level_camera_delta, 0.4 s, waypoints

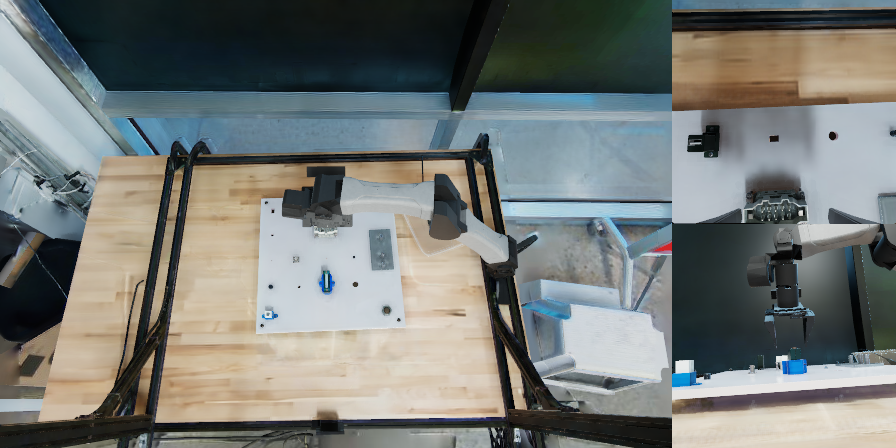R -32 982 429, 1 87 49, 100 -1 0, 74. Camera 1076, -1 92 40, 100 1 0

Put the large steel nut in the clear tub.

R528498438483484496499
